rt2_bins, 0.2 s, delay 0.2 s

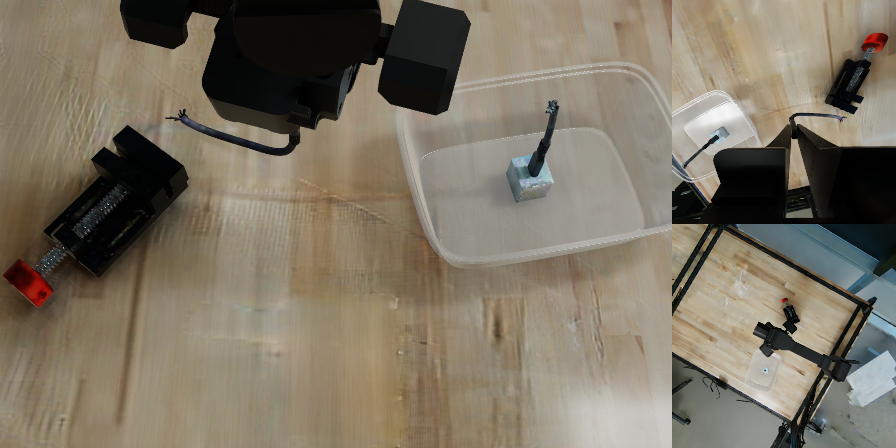R 314 14 136, 5 -3 -100, -27 -96 2, 5. Camera 615 33 552, -46 1 -89, 0 100 2

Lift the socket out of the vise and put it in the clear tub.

0 113 169 128 127 123 158 255
